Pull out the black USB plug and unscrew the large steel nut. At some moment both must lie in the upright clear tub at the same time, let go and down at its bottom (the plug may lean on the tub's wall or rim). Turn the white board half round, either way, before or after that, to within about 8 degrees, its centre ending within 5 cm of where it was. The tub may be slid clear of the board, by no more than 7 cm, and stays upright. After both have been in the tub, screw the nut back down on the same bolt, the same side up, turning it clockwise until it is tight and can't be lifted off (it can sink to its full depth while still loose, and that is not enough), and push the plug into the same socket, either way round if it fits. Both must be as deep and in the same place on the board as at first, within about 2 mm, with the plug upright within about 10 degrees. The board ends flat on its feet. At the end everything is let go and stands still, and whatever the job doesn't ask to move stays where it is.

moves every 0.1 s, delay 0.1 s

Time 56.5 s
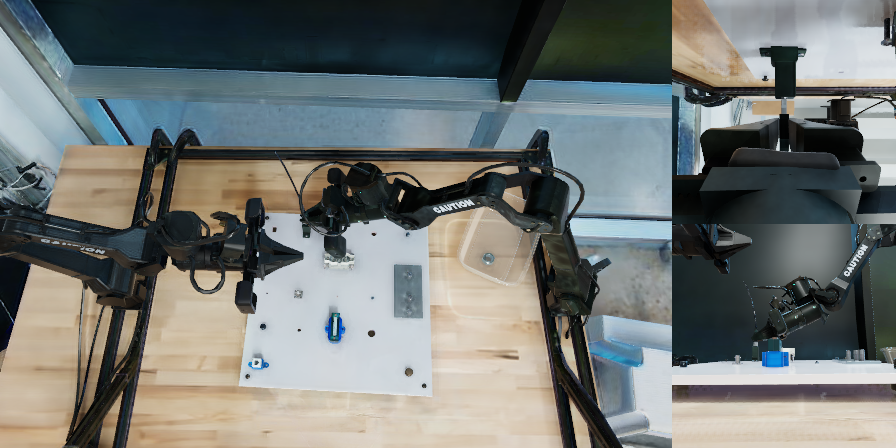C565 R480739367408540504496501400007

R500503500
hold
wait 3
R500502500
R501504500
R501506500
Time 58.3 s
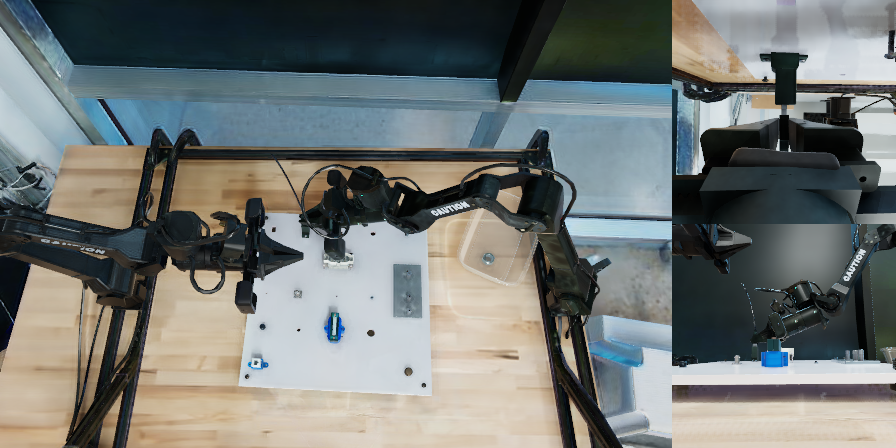C565 R479740367407536505496503400007

R503510499499501497494
R503510499
R503510499
R503510499
R503510500
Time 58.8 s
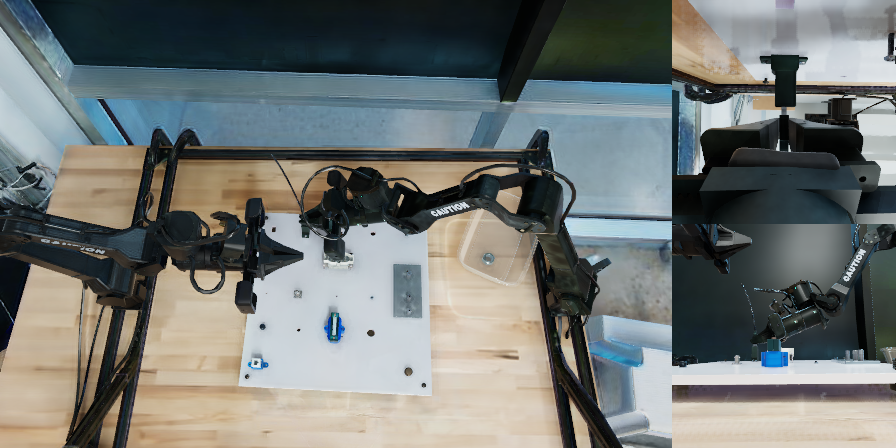C565 R479741367407537505495503400007

R503510499
R503509499
R503508499
R503508499
R503508499
R503508499
R503508499
R503508499
R503508499
R503508499
R503508499
R503508499
R503506499
R503504499
R502502499499500499494
R502501499
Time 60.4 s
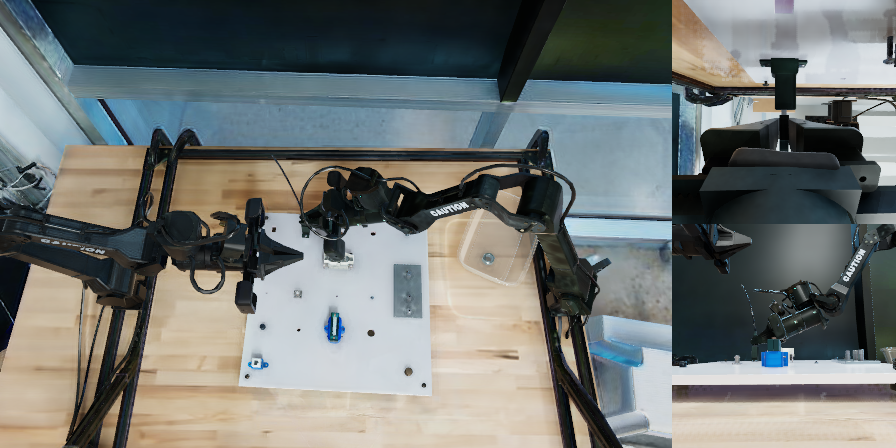C565 R479741367408538505495502400007

R502501499
R501499499
hold
hold
hold
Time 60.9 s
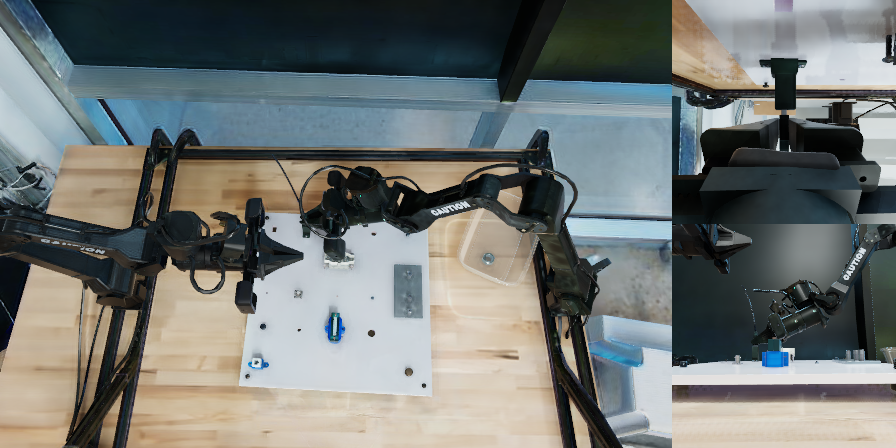C565 R480741367408539505495502400007

R501501500
hold
hold
hold
R501501499500500501522
R501501499500499501522
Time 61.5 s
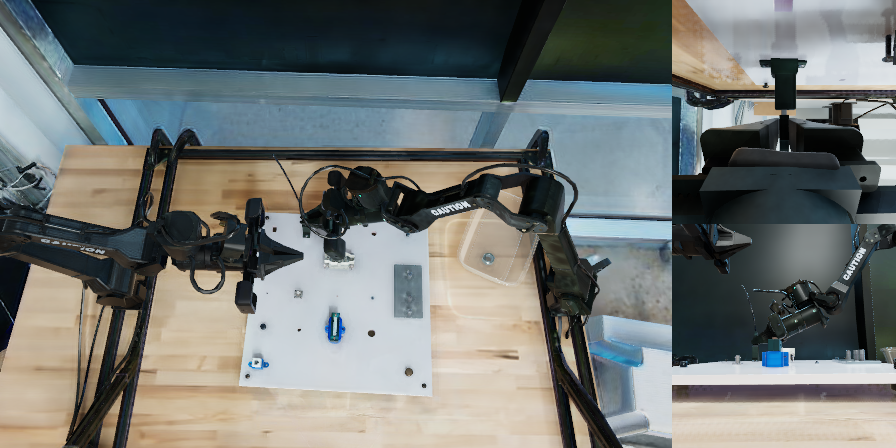C565 R480742367408540505495502400009

R500501500500499500517
R499497500
R499497500
hold
hold
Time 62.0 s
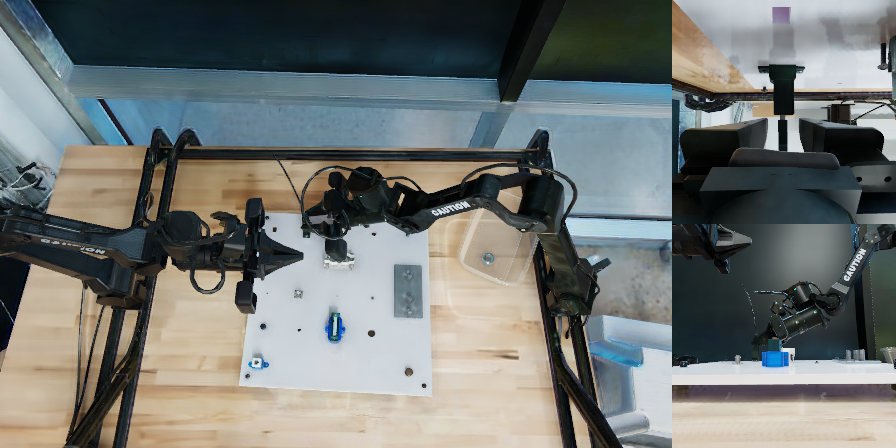C565 R480742367408540504496501400027

R499498501
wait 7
R514495500
R528490498
R535488497
R521492498
R519496498496507497500
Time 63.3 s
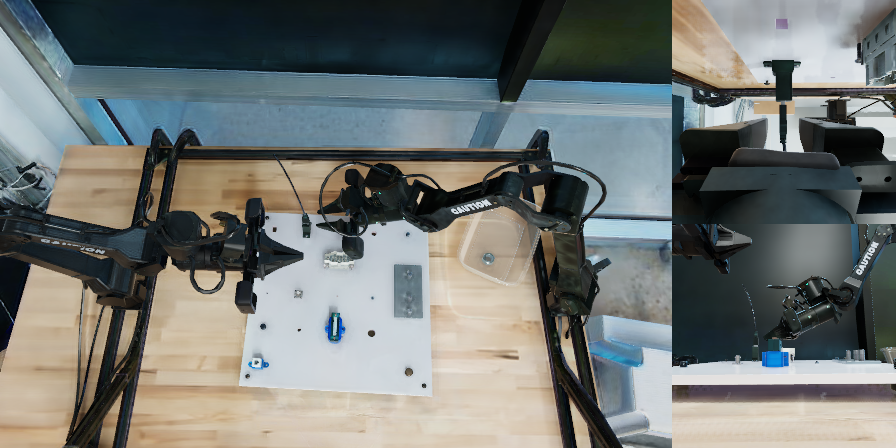C565 R490738367408539505495501400027

R525498496492512495500
R531500496489516494500
R532501496489515494500
R531500495489515494500
R532501495489515494500
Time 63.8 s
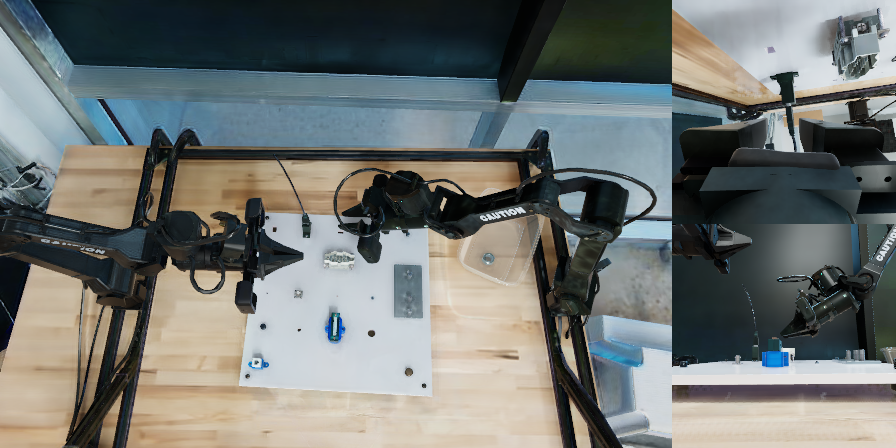C565 R503737365414549518474489404027

R532501496490515494500
R532501496490515494500
R532501495489515494500
R532501495489515494500
R532501496489515494505
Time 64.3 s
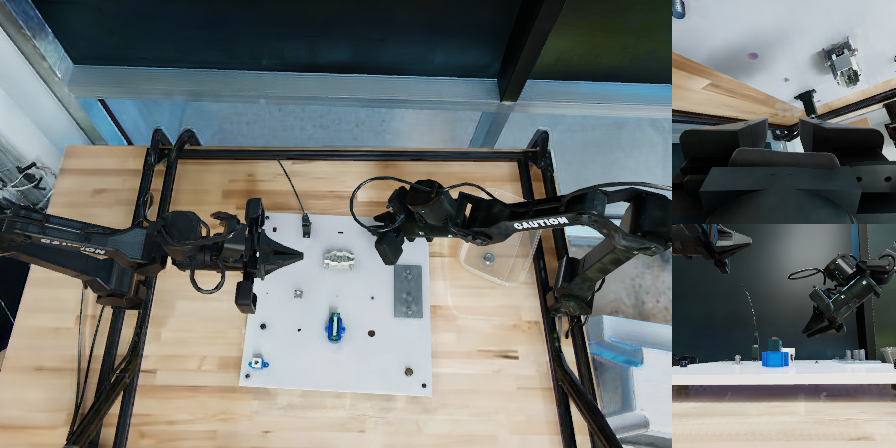C565 R519737363426561529448477418027

R532501495490515494505
R532501495490515494500
R532501495489515494500
R532501495489515494500
R532501495489516494500
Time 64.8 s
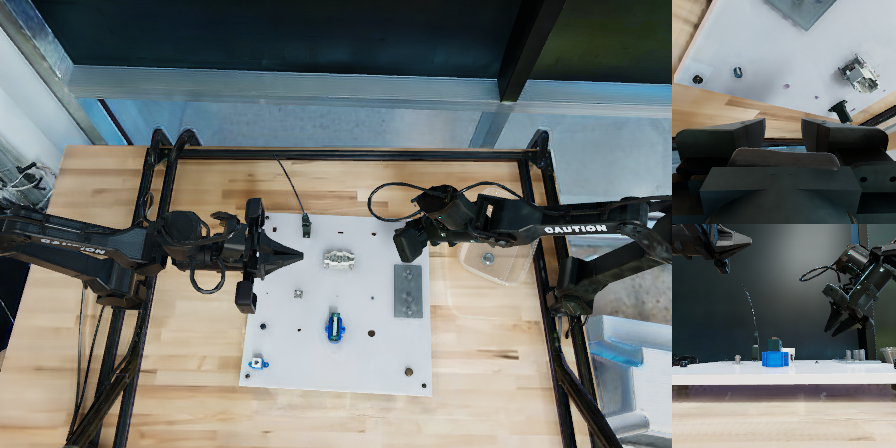C565 R536737360442574534426470439032

R532500495490515494500
R532500495490515494500
R532501495490515494500
R532500495489515494500
R532500495489515494505
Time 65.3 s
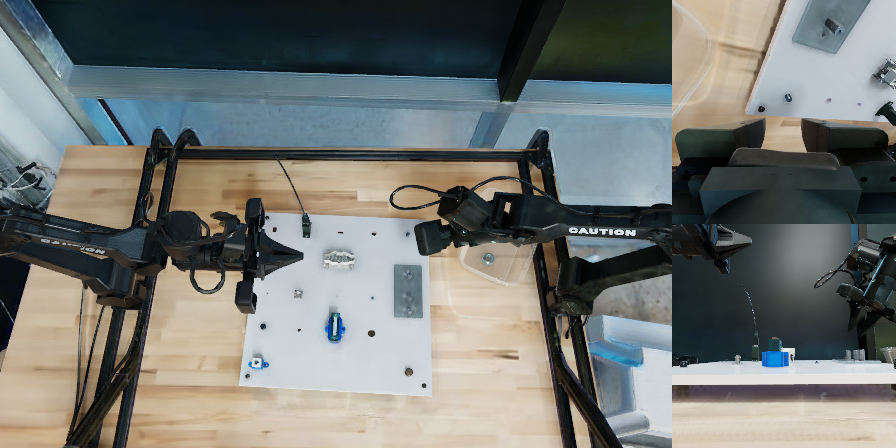C565 R552737357460585533410471467032

R532500494489515494505
R532501494490515494500
R531500494490515494500
R531500494489515494500
R531499495489516495500
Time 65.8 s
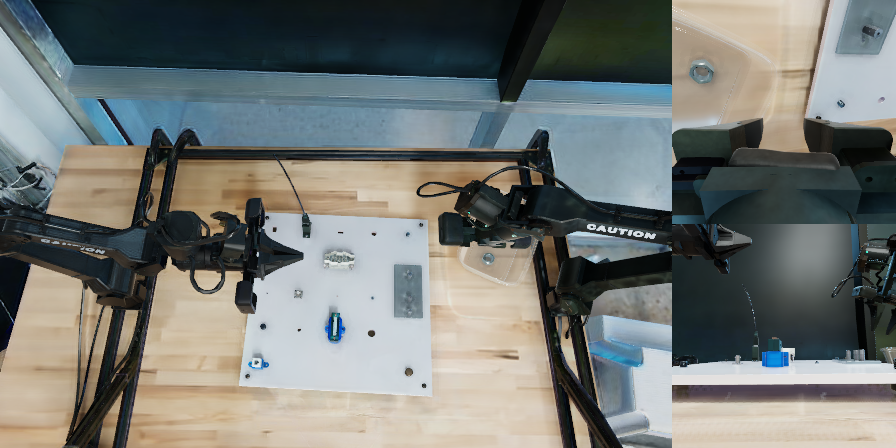C565 R568737354478594525403478497036

R531501495489515494500
R529501494490515494500
R517501496494509497500
R514504497494508497500
R516507497492510496500
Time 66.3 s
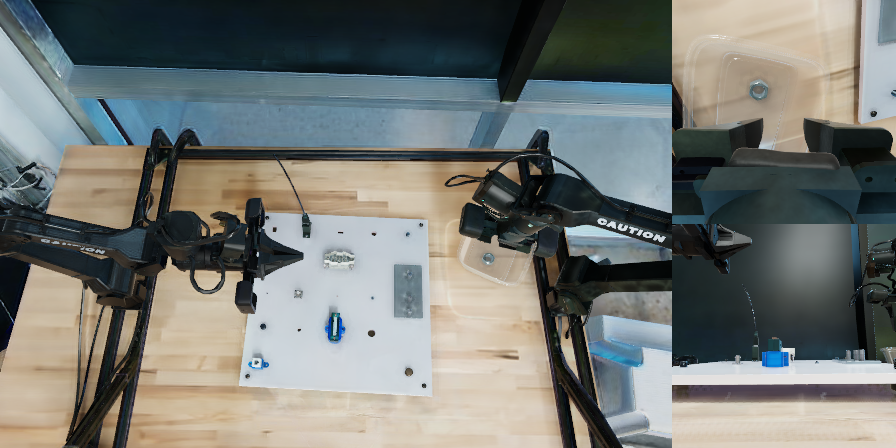C565 R580737352490598514403487522036

R514507497493509496500
R506508499496507497500
R502510499497505498500
R502510499496505498500
R502509499497504498500
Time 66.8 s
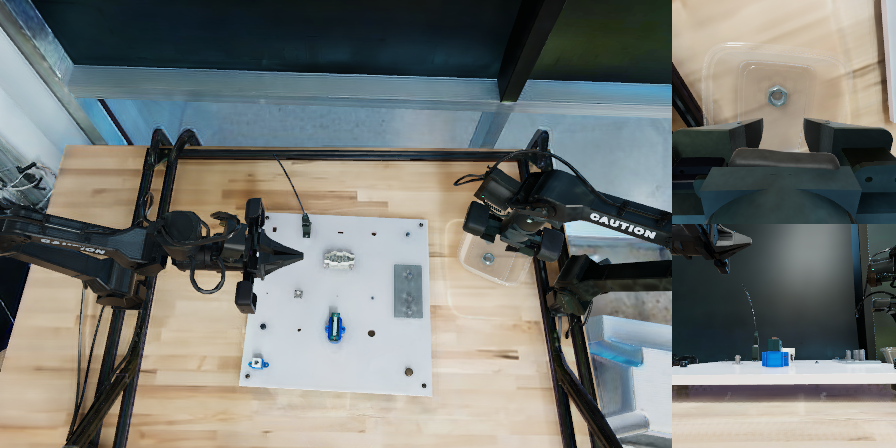C565 R585741351497600506407495535036

R501508499498503499500
R501507499498503499500
R501506500497503499500
R501507499497503499500
R500505499
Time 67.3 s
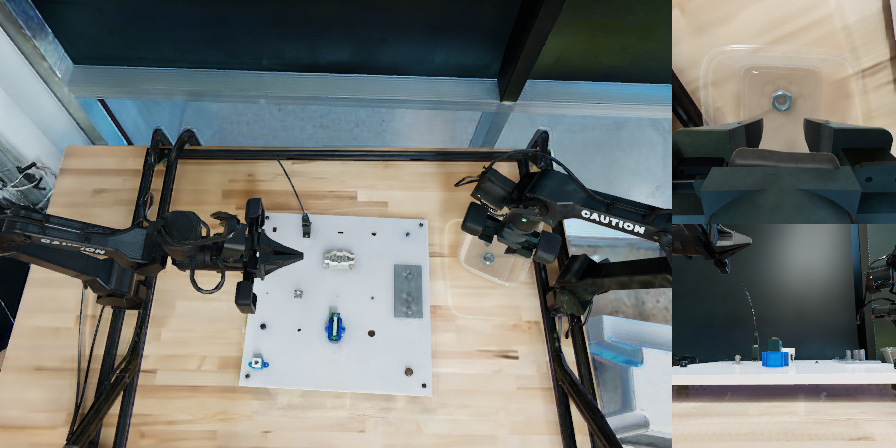C565 R585744350499600502408498540036

R501503499
hold
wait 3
R500511500
R500521501
R500515501
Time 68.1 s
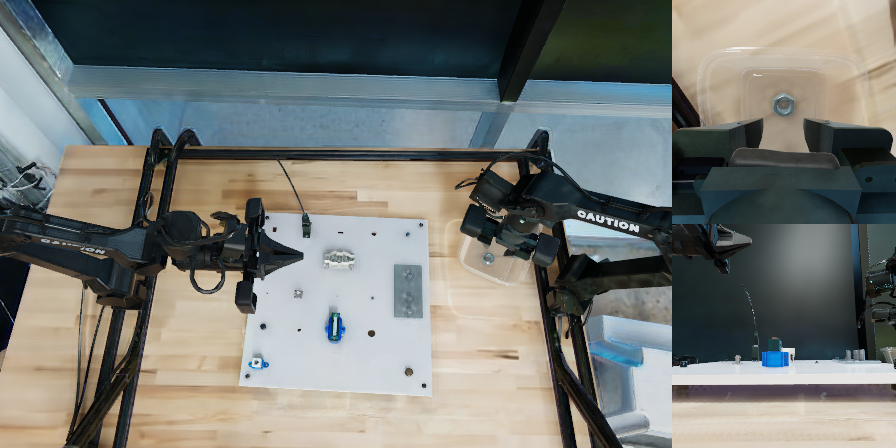C565 R585748350499600501409499541036

R500513500
R500514500
R500516500
R499508501
R500507500
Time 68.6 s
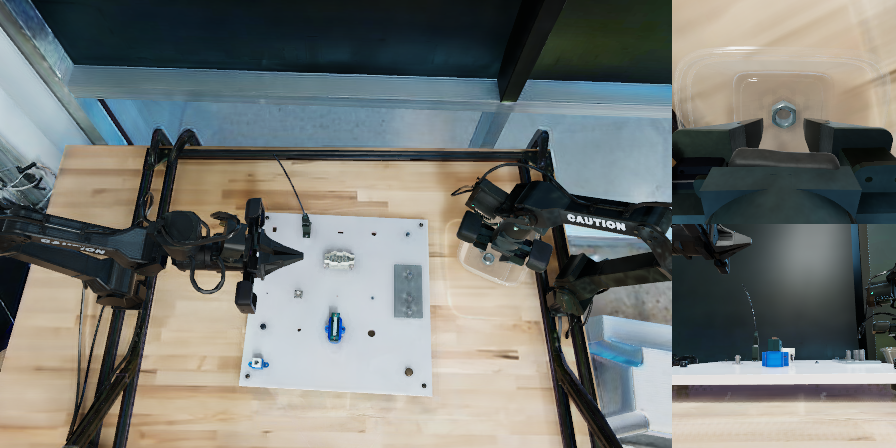C565 R585755350499600501409499542036

R500508501
R500508501
R500507500
R499506500500500499500
R500506500
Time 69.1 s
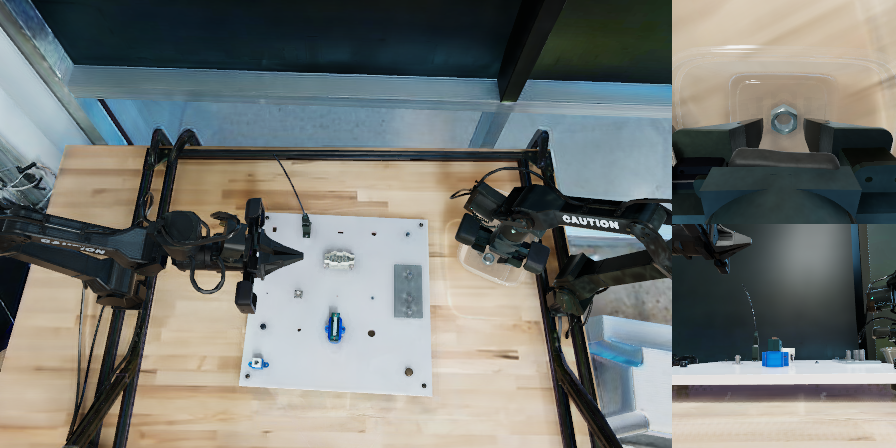C565 R585758351499600501409499541036

R500506501
R500505500
R500502500500500500464
R500500500500500500464
R500500501500500500477
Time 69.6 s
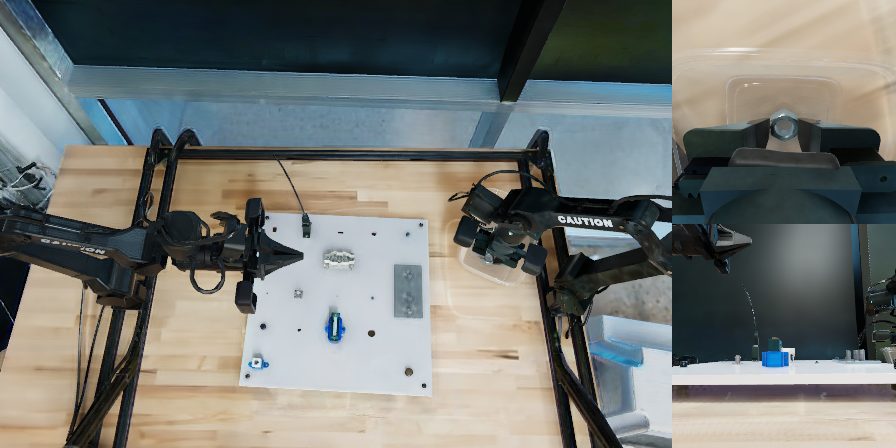C565 R585760350500600501409500541024

R500500500500500500478
R500500500500500500478
R500500501500500500478
R500500500
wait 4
R500478500500497500490
R500455500500493500490
R498450496500490500490
R495456491500489500490
R486473483500486500490
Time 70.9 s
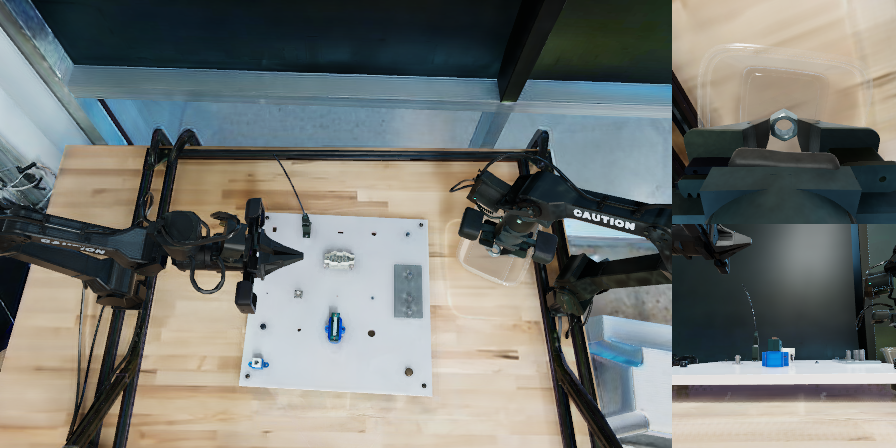C565 R584745350500600500405500532023

R481486476500483500490
R478496472500482501490
R478499471500483501490
R485500480500489500490
R484499480500489500490
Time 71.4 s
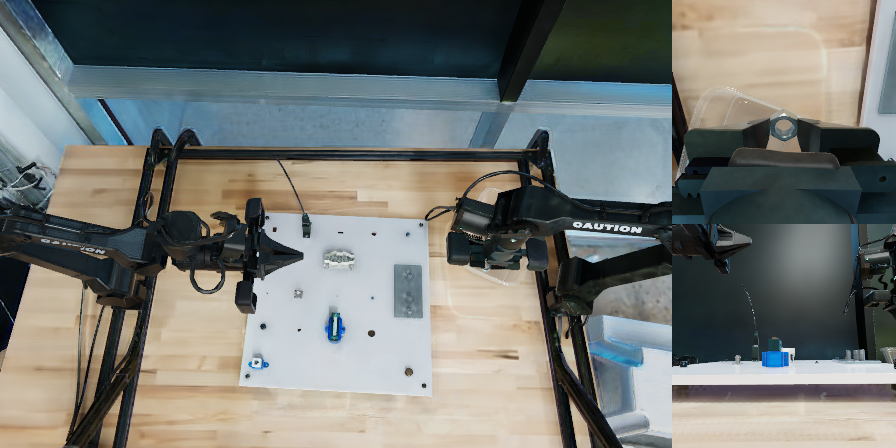C565 R576740338499600500400499504023

R480499476500486500490
R484500480500488500490
R484500480500488501490
R481500475500486500490
R484499480500489500490
